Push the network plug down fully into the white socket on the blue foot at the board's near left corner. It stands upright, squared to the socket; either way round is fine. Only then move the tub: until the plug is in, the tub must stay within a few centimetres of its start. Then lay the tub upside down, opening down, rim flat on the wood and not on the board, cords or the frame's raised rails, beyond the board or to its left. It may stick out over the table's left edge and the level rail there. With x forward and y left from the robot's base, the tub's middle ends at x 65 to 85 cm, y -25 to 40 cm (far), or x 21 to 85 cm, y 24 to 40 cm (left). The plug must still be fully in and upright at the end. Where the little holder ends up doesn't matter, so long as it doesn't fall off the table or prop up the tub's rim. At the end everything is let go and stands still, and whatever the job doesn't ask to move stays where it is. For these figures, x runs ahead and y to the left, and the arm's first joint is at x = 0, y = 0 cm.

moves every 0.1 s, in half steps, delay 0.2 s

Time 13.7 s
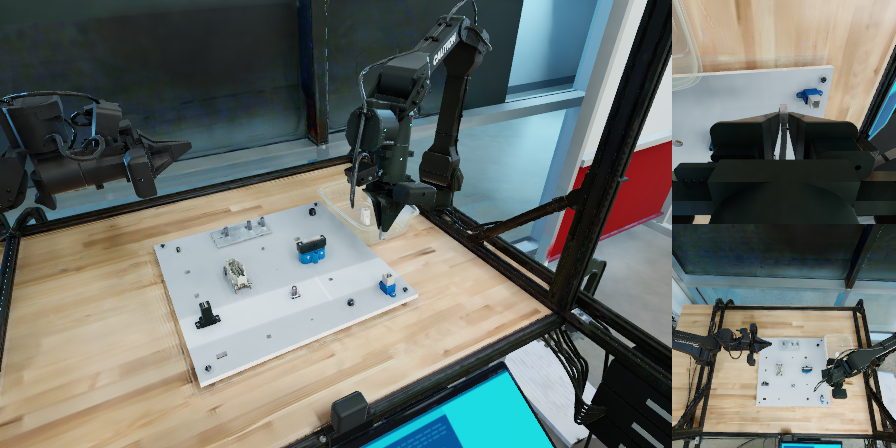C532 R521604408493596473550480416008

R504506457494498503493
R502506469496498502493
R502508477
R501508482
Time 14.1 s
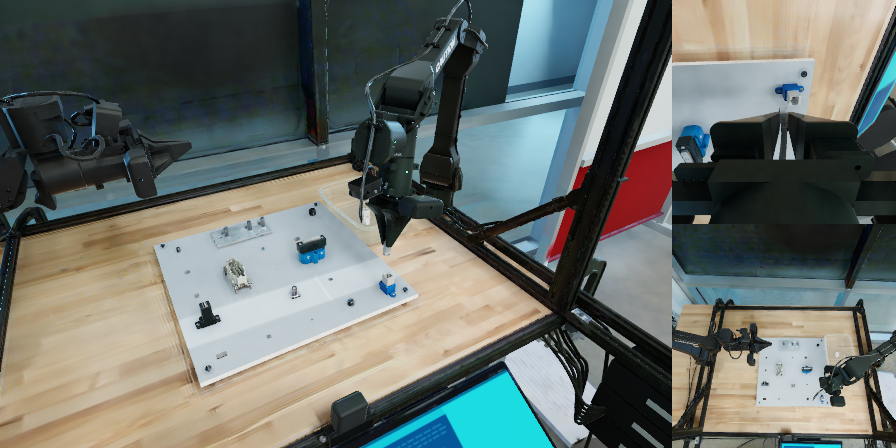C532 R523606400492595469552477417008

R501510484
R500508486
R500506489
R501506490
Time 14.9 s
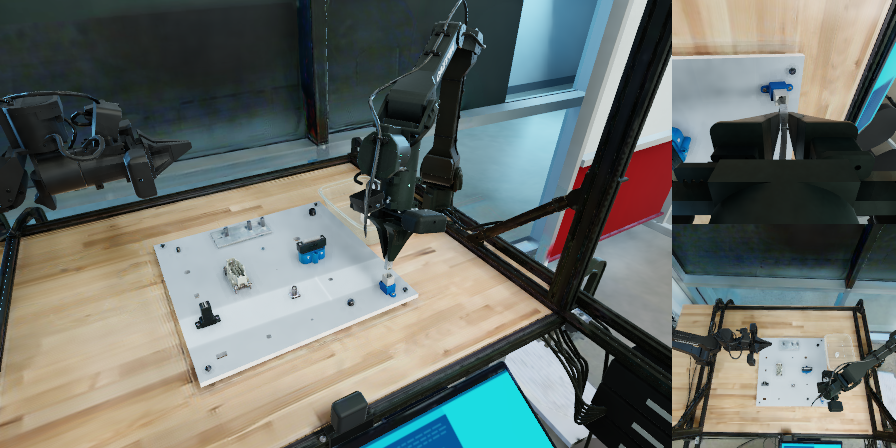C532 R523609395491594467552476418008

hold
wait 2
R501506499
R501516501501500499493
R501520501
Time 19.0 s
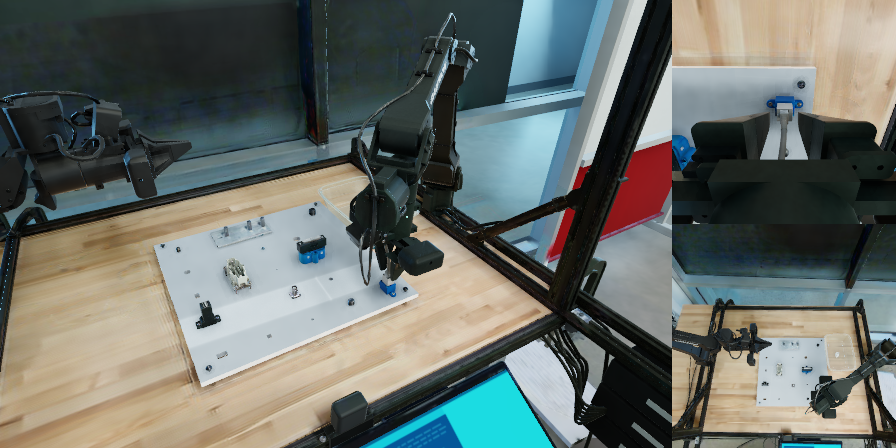C532 R523616394497600499550501413032

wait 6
R510482507500500500505
R522464512500500500505
R539460523500500500505
R552466532
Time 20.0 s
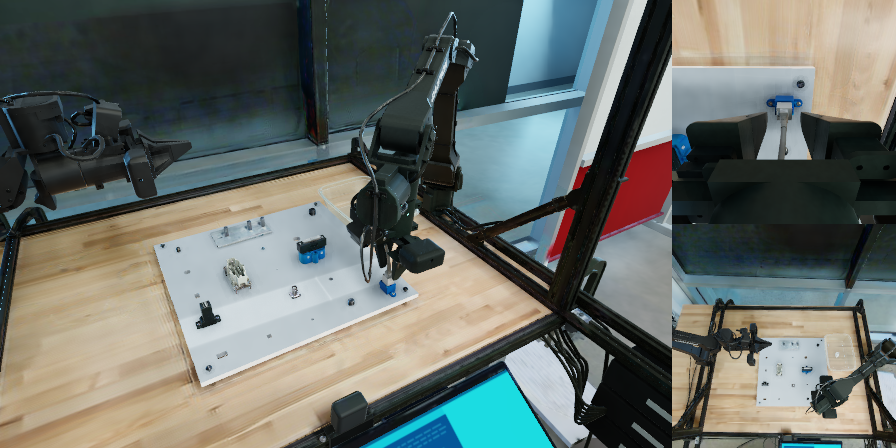C532 R525612395497600499550500413036

R548474531
R531484549507500501500
R519492565514500505500
R515496566516500507500
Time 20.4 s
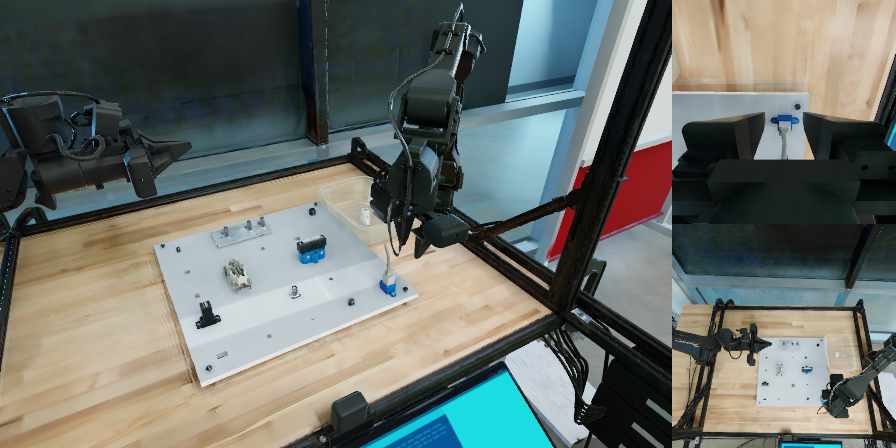C532 R533606401497600500550501413038

R502498565516500509500
R494500571519500509500
R491500571520500511500
R492508570519500509500
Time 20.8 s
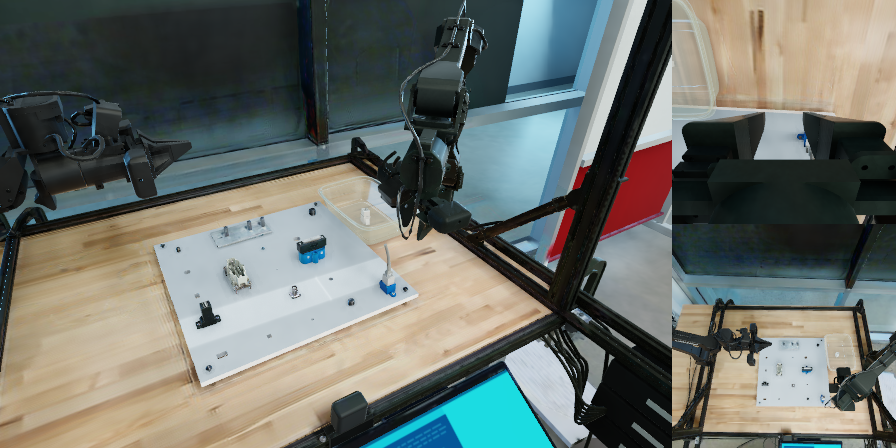C532 R534605415491599511549514414038

R496514568517500508500
R496516560514500508500
R498510534509500505500
R498512526506498503500
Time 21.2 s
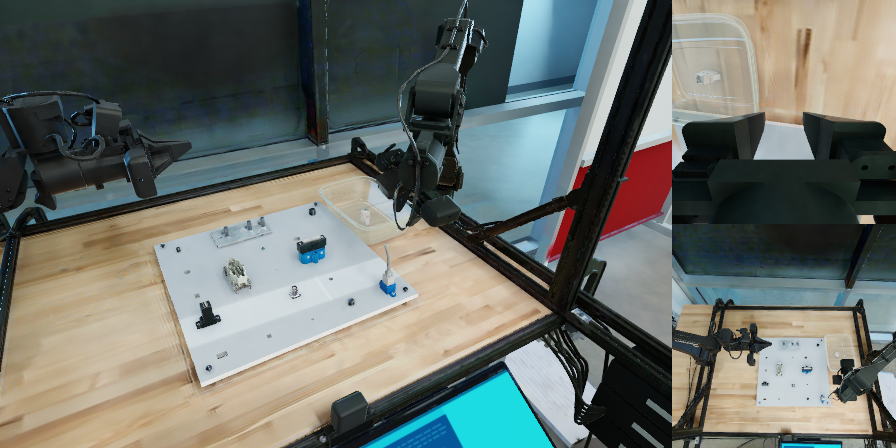C532 R533607428485596523548527416038

R498516526504500501500
R499518527506500503500
R498514520
R499512516503500503500
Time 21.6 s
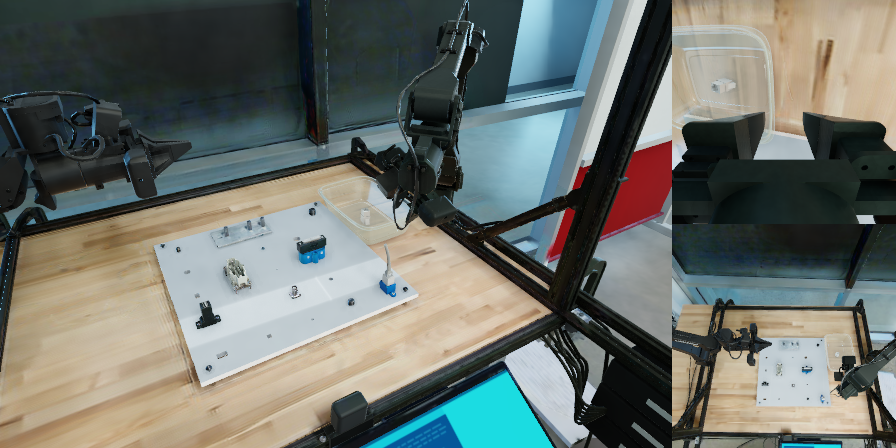C532 R533609433484595527548531418038

R499508513
R499506513504500501500
R500506511
R499508510
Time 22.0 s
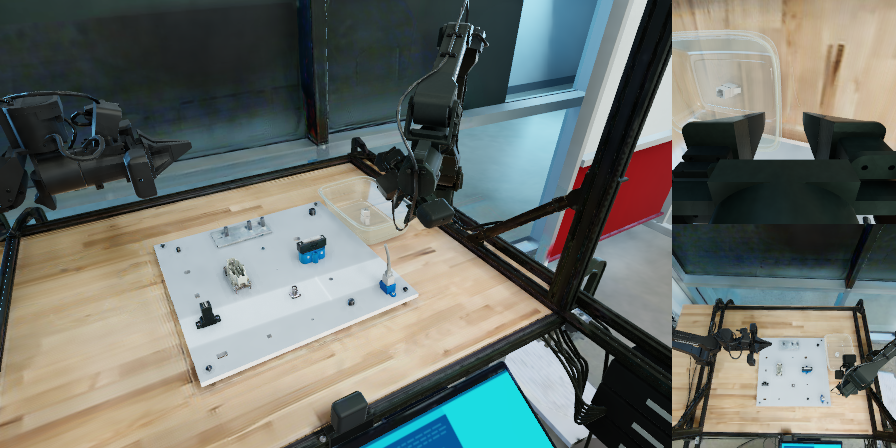C532 R533611436483594528547533418038

R499508510501500501500
R499506507
R502502504
hold
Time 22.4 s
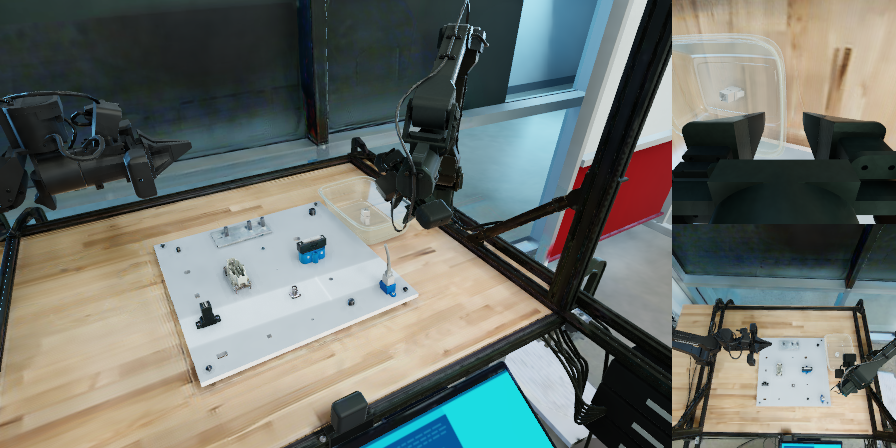C532 R533612438482594529547535419038

hold
hold
R494520503500498500488
R490536507500498503488
R492538509500498503492
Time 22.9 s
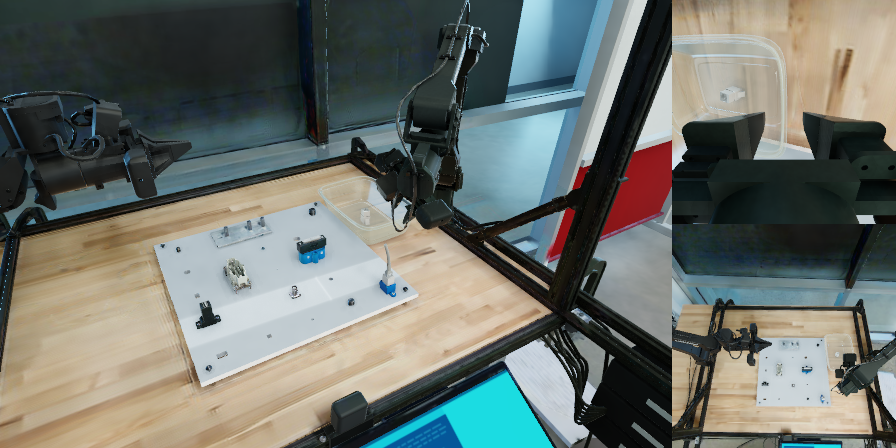C532 R533613439482594530547535419035

R493530507
R495524506
R497516503
R499512501500500500494
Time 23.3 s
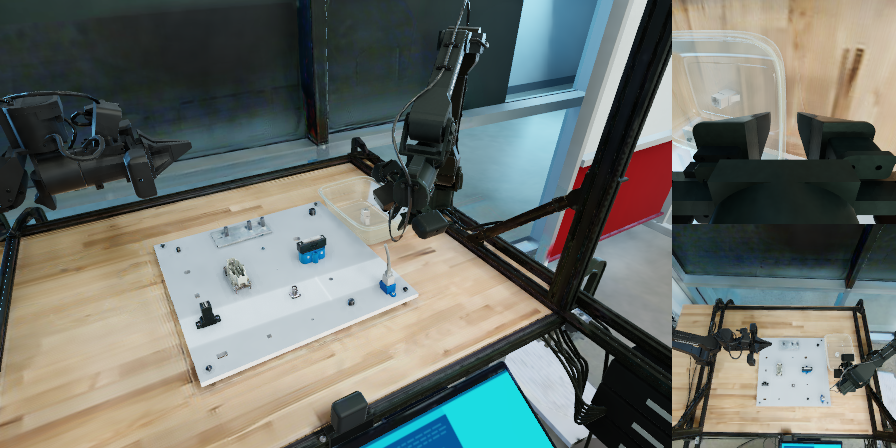C532 R531620440480594529548535419027

R497512503500500500494
R497512503
R497512503
R496512504
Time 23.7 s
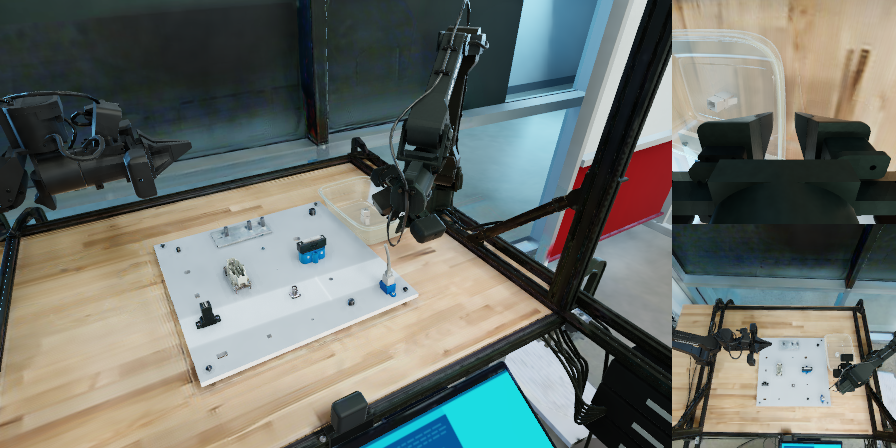C532 R531622441480594529548535419021

R499512504
R499508504
R499504501500500500479
R500502500500500500479
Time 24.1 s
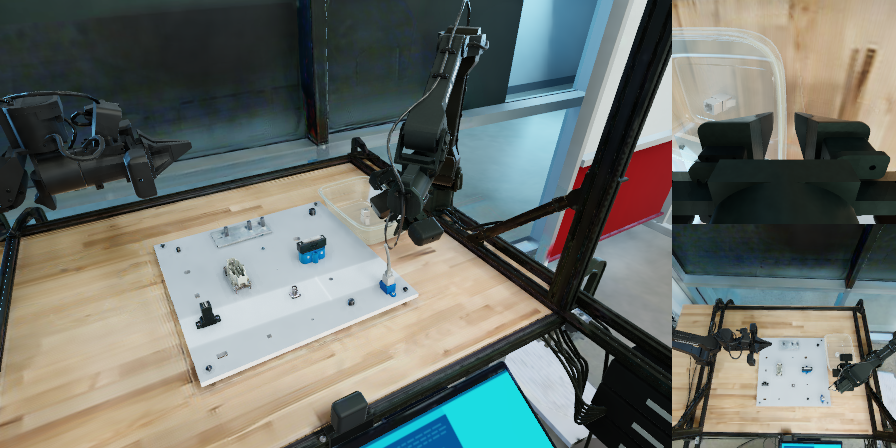C532 R530624441480594529548535419021

R500502500500500500490
hold
hold
hold
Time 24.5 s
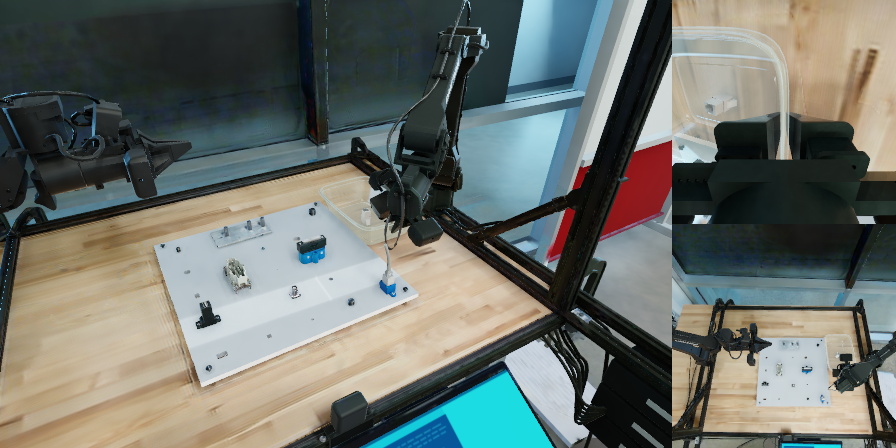C532 R530624441480594529548535420004

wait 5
R503472497499500499498
R504446496496500499498
R508426488490500496498
R512422487490500493498
R508450488493500496498
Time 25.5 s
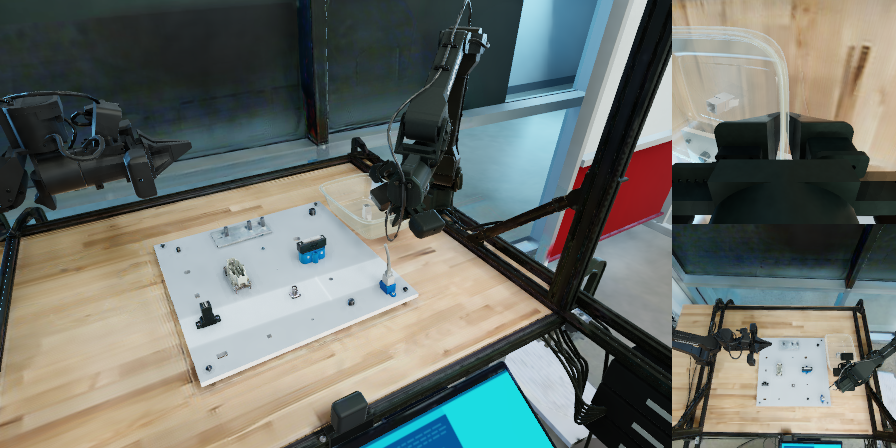C532 R531616440481595526548532418003

R503482497
hold
hold
hold
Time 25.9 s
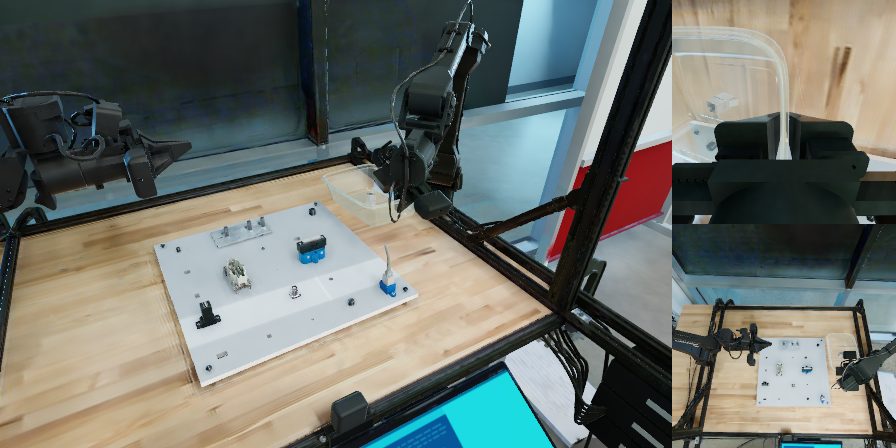C532 R532610439484596523549528417003

hold
R507472484487500490498
R512444467475498479498
R516430457467500474498
R519432457468502475498
R520434453468504475498
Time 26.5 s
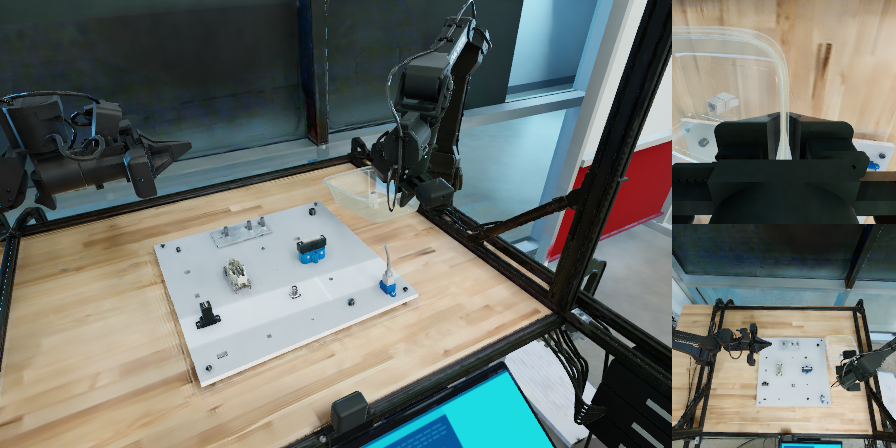C532 R534601433495599510551511415003

R520434447468504475498
R522434441467506477498
R524436437467508480498
R528440430467512483498
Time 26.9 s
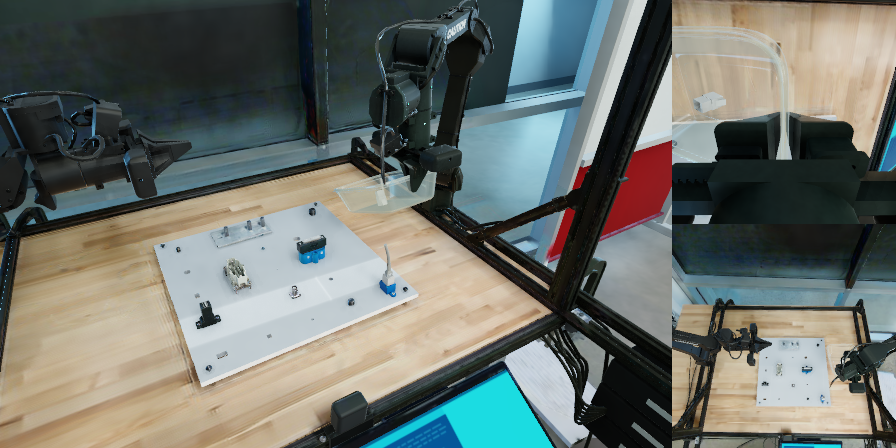C532 R537589423511599488548484413003

R530442424466516484498
R529450428470520488498
R525458433476522491498
R520468447483518492498
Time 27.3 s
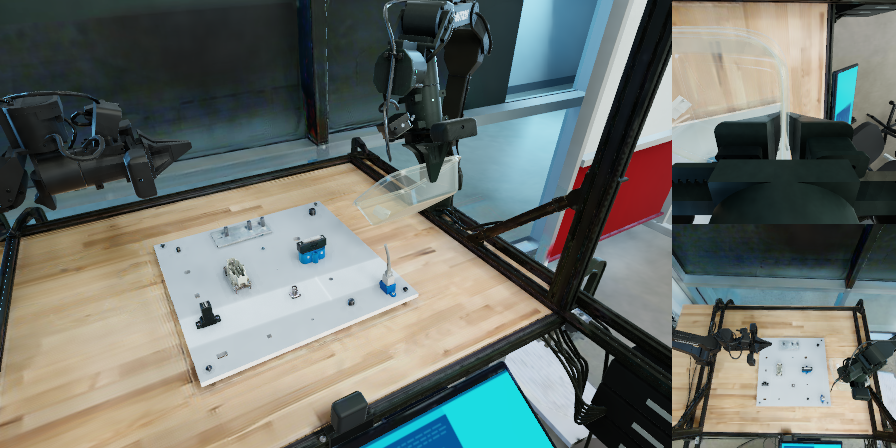C532 R543578409518592465535460415003

R520468447481520493498
R521468440480524495498
R518474451484522496498
R516476451484526496498
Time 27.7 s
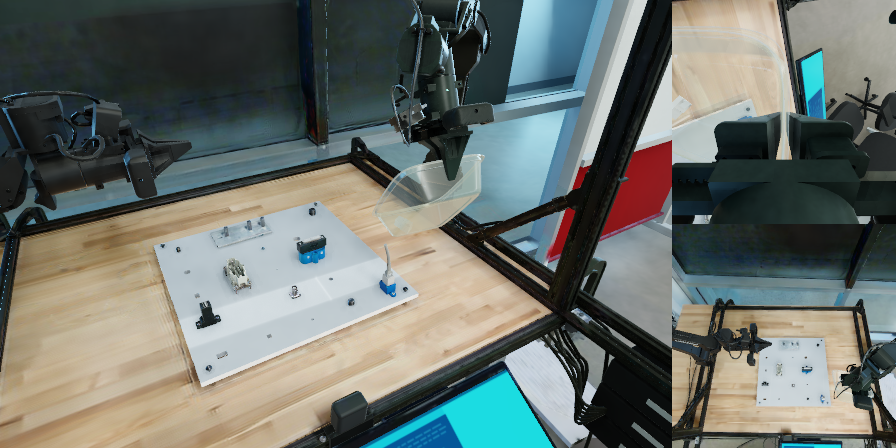C532 R547572397515586451520449417003

R517474442482530496498
R514482459487520496498
R509490464490522499498
R506490456486528500498
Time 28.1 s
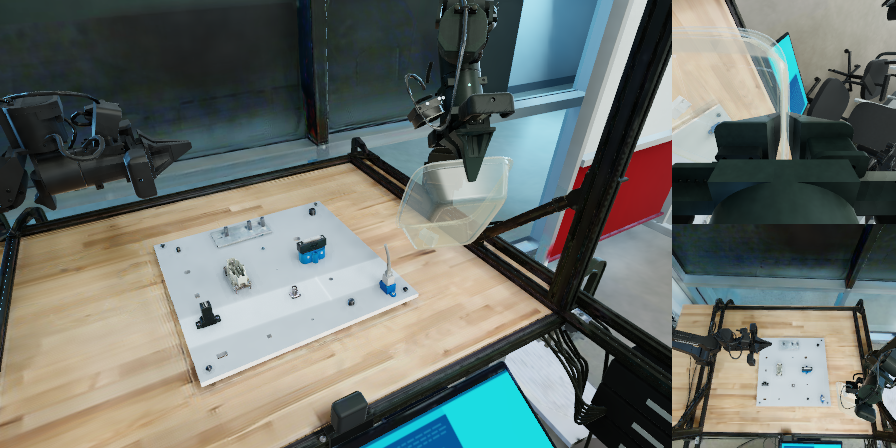C532 R550568387506580440505439421003

R503492448484538499498
R493498449486538500498
R489502451489538500498
R482502452492540500498
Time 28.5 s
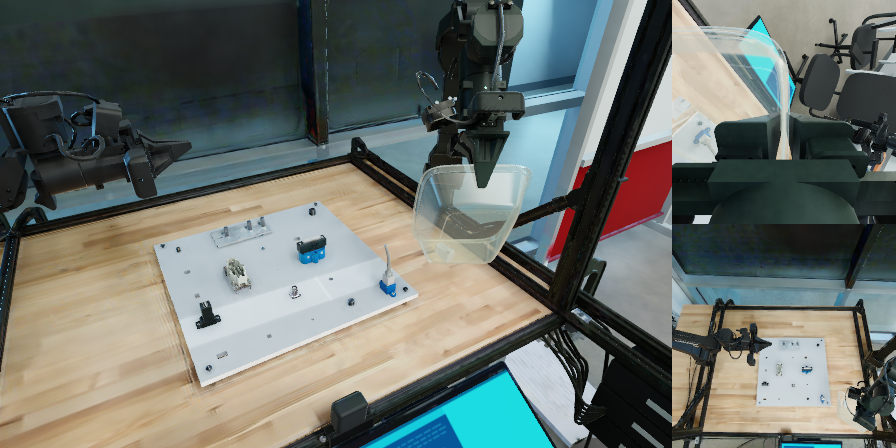C532 R550567378492575434489433426003

R477504454492540500498
R476504455493540502498
R473504455492540503498
R471504458492540503498
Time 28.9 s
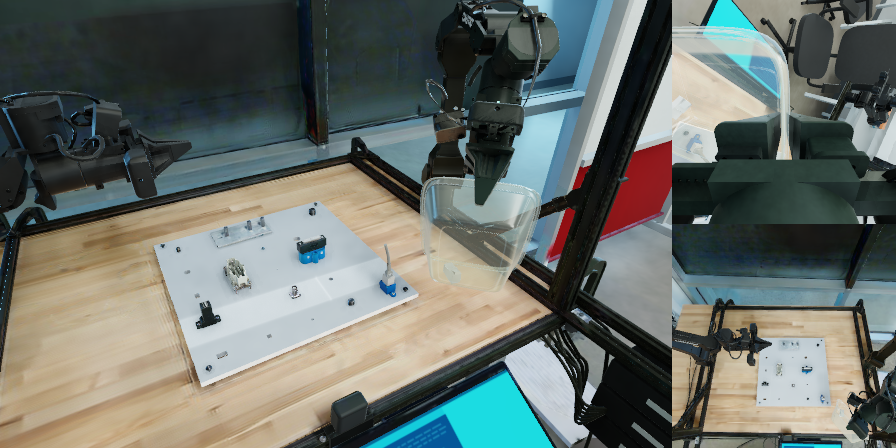C532 R546568369472570435471429436003

R466506463490540505498
R465506467490540505498
R458510474489538509498
R455514477488536510498
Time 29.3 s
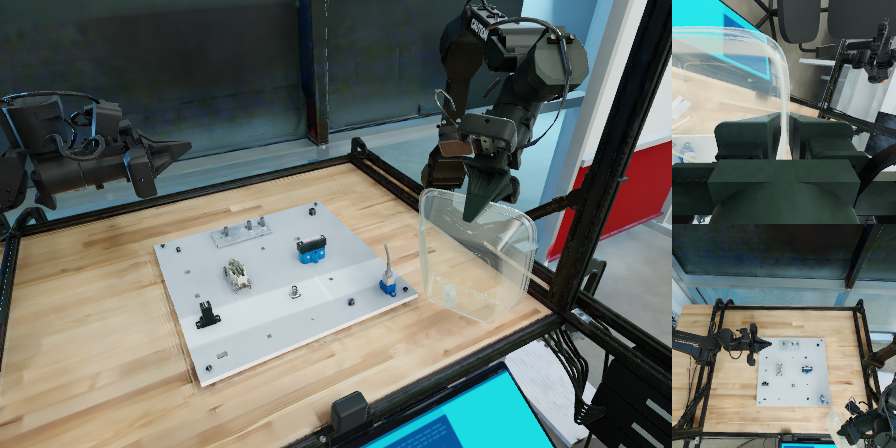C532 R540570362452565442459424449003

R451520482486534515498
R450522486485534516498
R459524491484530520498
R467522494479524525498
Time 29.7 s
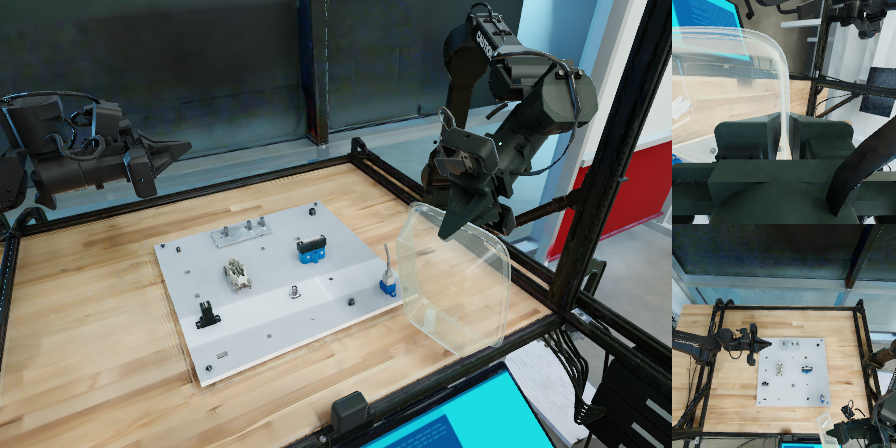C532 R531574358433554450457416467003

R482516499478516529498
R492514503481510532498
R499508504481506534498
R499508504478506535498
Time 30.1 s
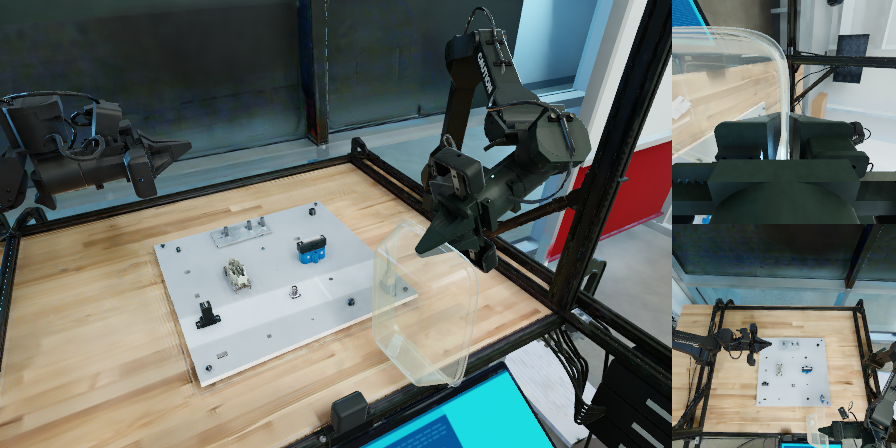C532 R527578358418533453471406484003

R504512507478504535498
R506514508481502532498
R506510505489500520498
R507506504492500514498
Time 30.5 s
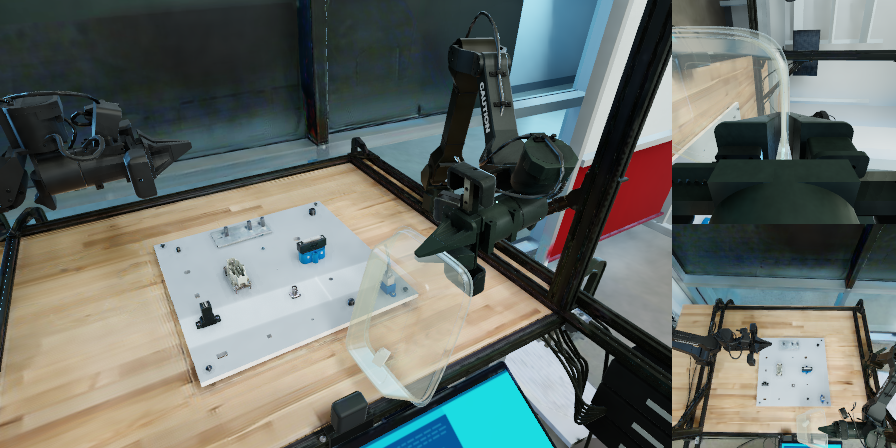C532 R527580359413505452495400498003

R509508505493500510498
R510508507495502511498
R509506505493502510498
R509508505493500510498
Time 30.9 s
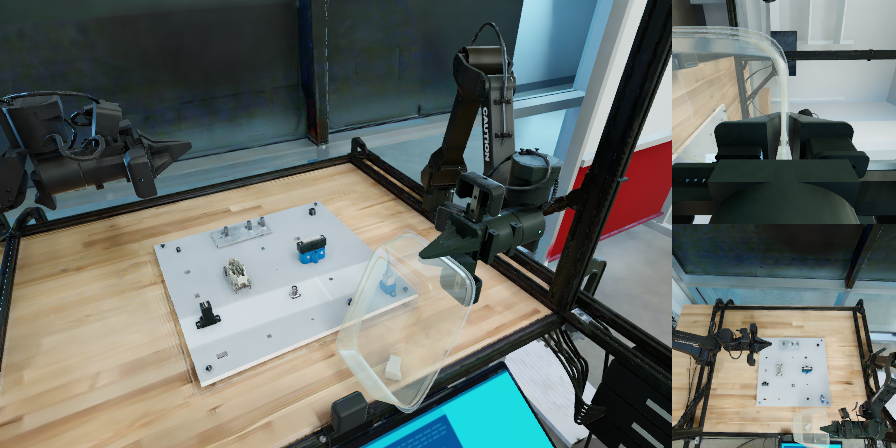C532 R528582360413495452504400503003

R506508505493500510498
R506504503496500507498
R503500500497500503514
R500500500500500500507
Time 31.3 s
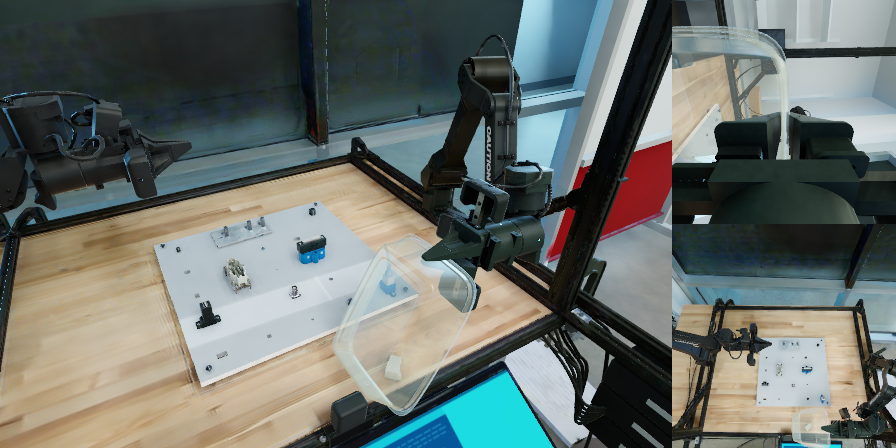C532 R530583361413488453510401507003

R500500500500500500505
hold
hold
hold
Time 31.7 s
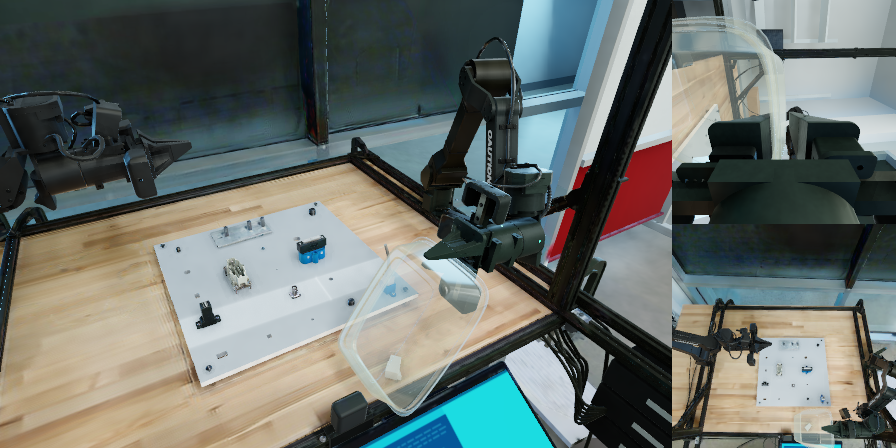C532 R530583361413488453510401507010

hold
R514502500500486500506
R528502499500472500506
R540508502503462497512
R543512504504460496509
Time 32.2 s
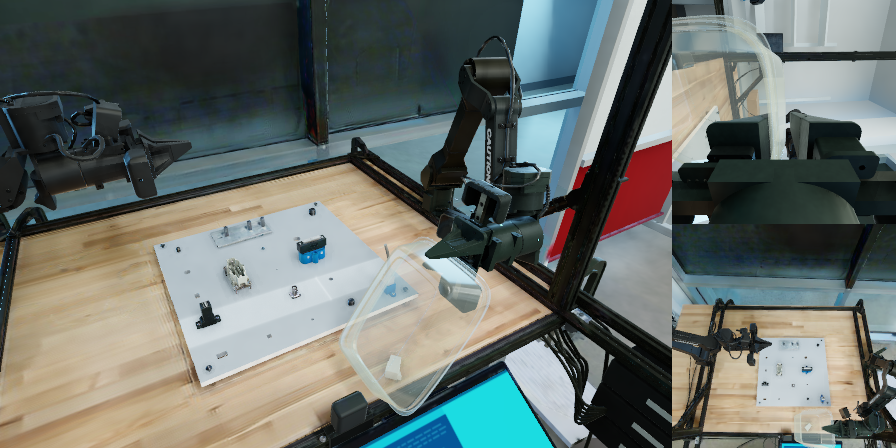C532 R532583361417488445510401507015

R545518507505460494516
R550520508507460496511
R554526510508460494519
R554530513511460494513
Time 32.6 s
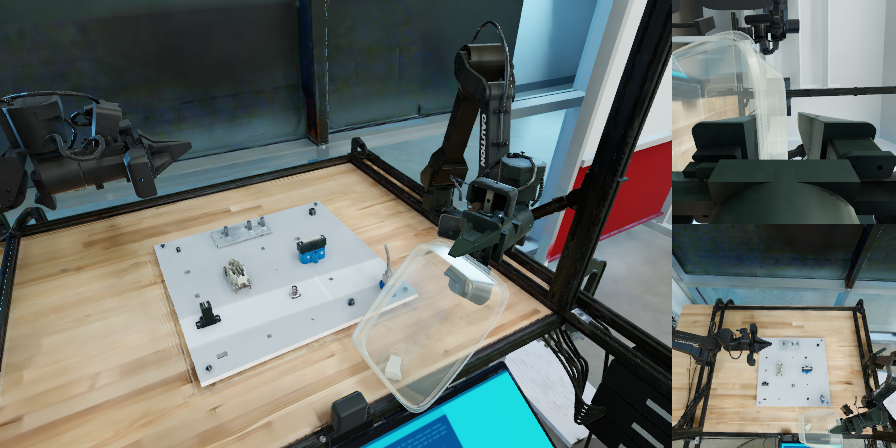C532 R541587362435494424504400505033

R553536511515462492520
R554544510518462492513
R551552507521464492520
R547554506522466491513
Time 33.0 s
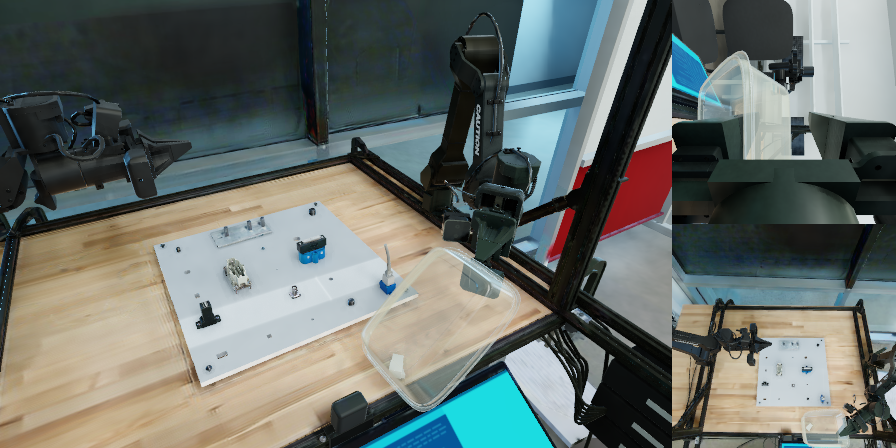C532 R551594364457505410498400495057

R540556502528472491518
R534558499531476493511
R527558498528480494507
R524558498524482495500
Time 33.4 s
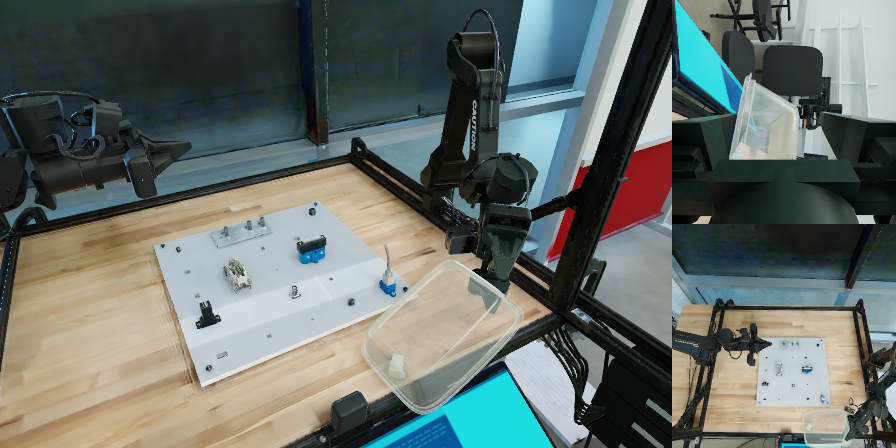C532 R559606365477526406494403475079

R520550497520486497500
R515540495516488498500
R513528498516490498500
R516520501516490498500
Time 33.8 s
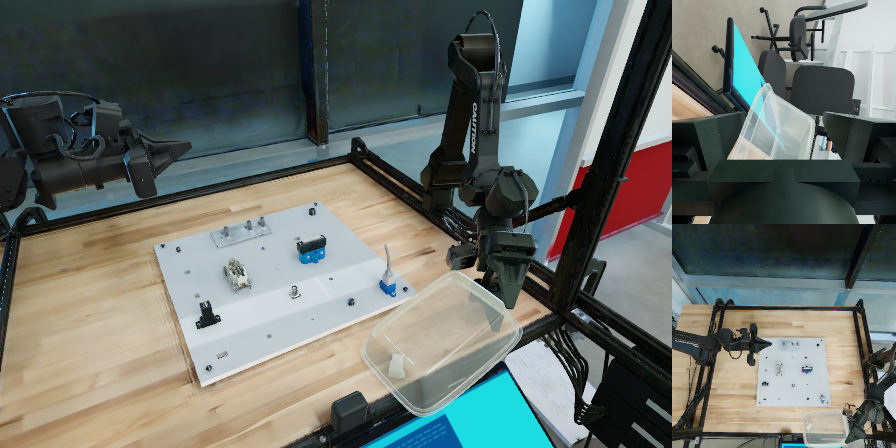C532 R563616365488540409495408461080

R518512504511490500500
R517506505507490501500
R519500507504490501500
R519502509503490500500
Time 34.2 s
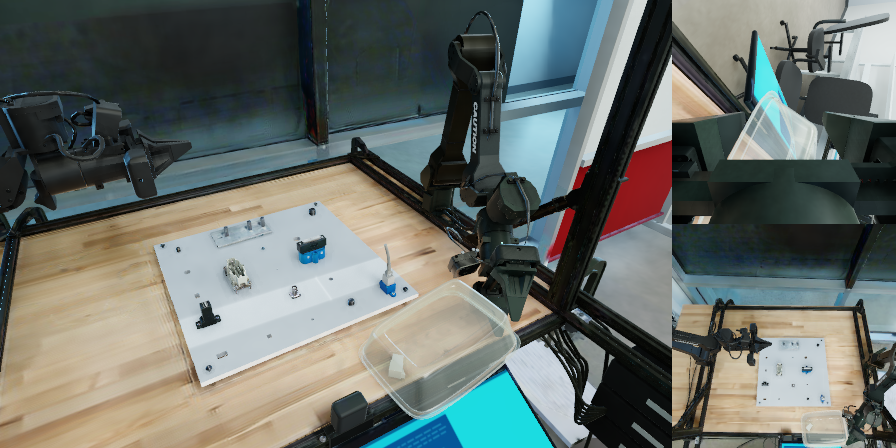C532 R566619366494547412497412453080

R520498514501490499500
R519496518501488501500
R505470524500494500500
R494448530
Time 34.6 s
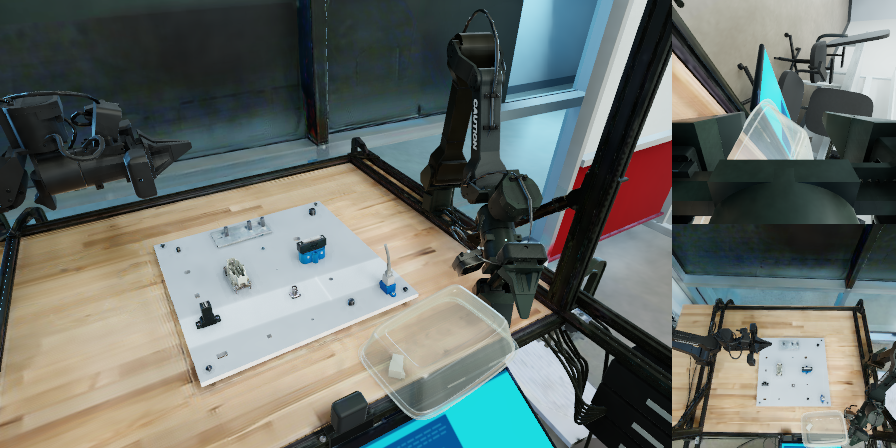C532 R570619368500549413500413451080

R484424529
R478408523
R488438510
R496480504
